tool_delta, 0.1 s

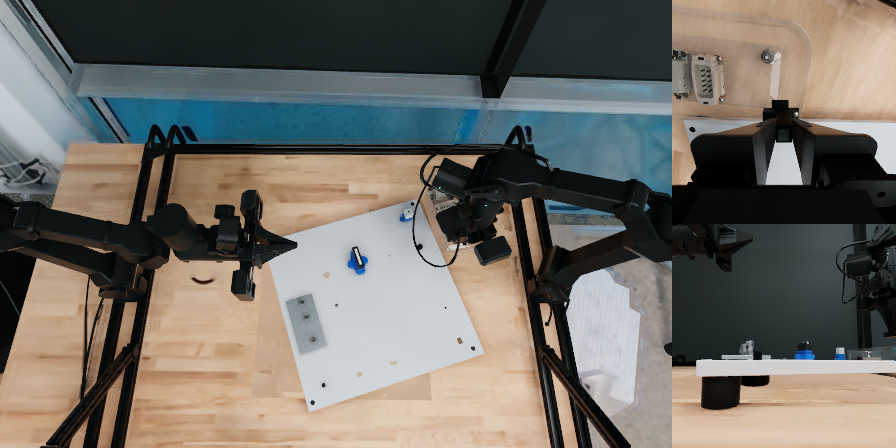R 280 909 398, 1 100 0, 32 -1 -95, 13. Camera 1030, 0 91 42, 100 0 0

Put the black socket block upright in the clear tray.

R522473501501499499487
